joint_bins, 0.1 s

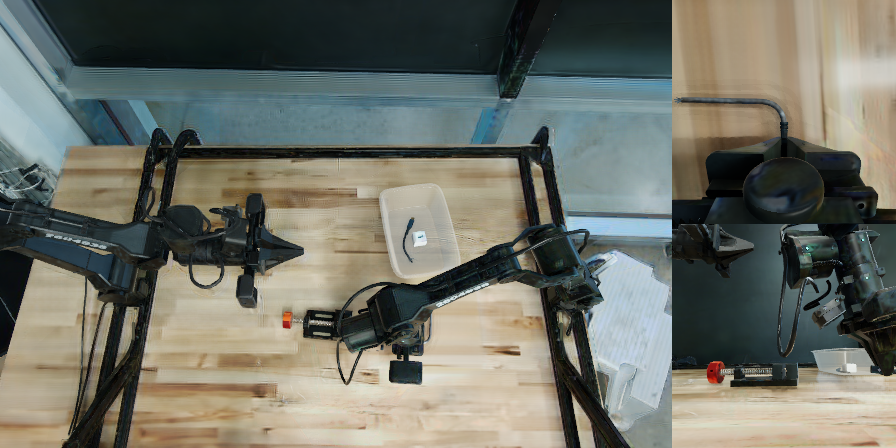R joints 15 121 85 -66 -3 19, 324 99 30, -22 1 -98, 8 100 -1, 6. Camera 455 317 1042, 2 -43 -90, -100 -2 -2

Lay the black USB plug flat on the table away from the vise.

128 129 128 129 127 128 0
